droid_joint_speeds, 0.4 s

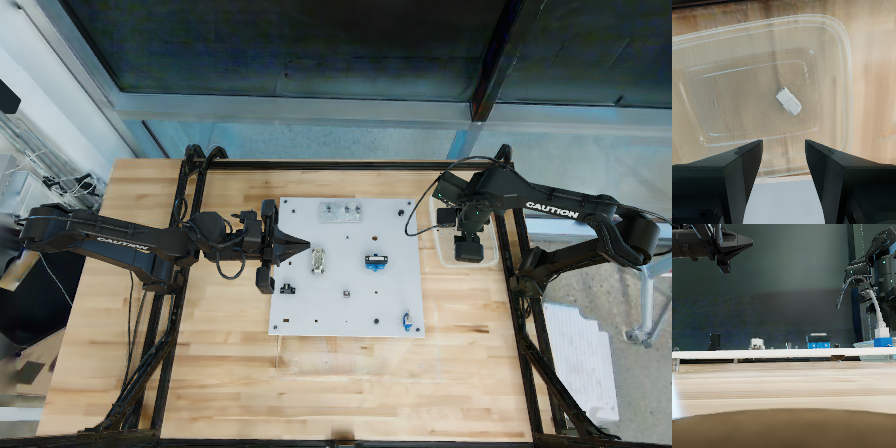R joints -32 75 51 -66 0 -26, 168 -105 96, 0 0 -100, 10 99 0, 37. Camera 474 304 1031, 1 -43 -91, -100 -1 0

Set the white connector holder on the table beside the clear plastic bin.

[-0.36, 0.06, 0.00, 0.07, -0.02, -0.35, 0.52]
